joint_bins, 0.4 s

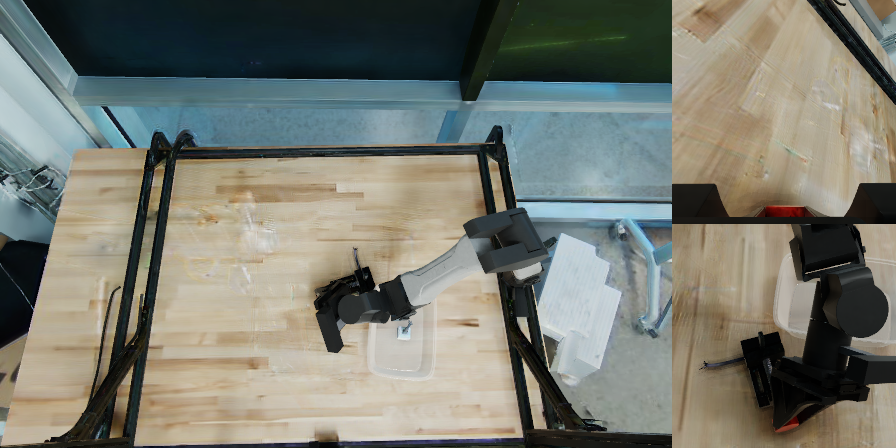R joints 17 115 58 19 24 -31, 473 49 26, 81 -18 -56, 27 -74 62, 31. Camera 446 319 1074, -1 -40 -92, -100 1 0

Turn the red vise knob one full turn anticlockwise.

111 123 142 95 84 162 61
